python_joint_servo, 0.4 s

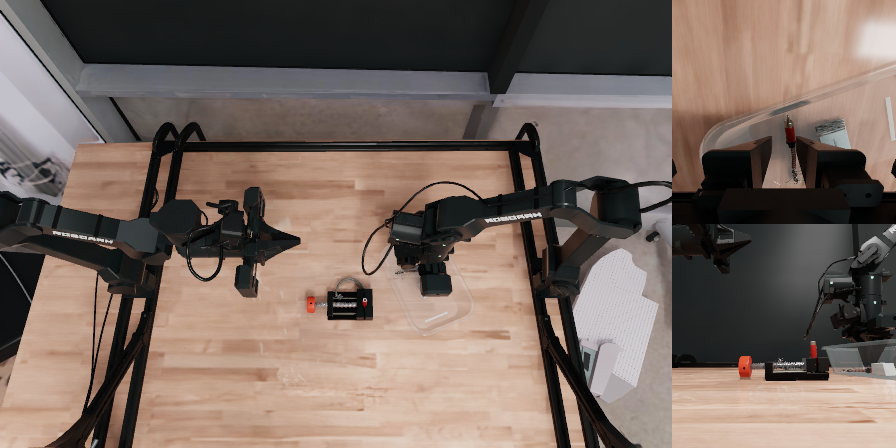R joints -9 95 53 -46 -1 -11, 272 -44 27, 5 -1 -100, -4 100 -1, 24. Camera 457 316 1024, 2 -42 -91, -100 -1 -1
arm.servo_j([-0.163, 1.666, 0.930, -0.795, -0.009, -0.198])
arm.gripper.move(0.024)

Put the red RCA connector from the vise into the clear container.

arm.servo_j([-0.169, 1.537, 1.137, -1.133, -0.009, -0.205])
arm.gripper.move(0.025)
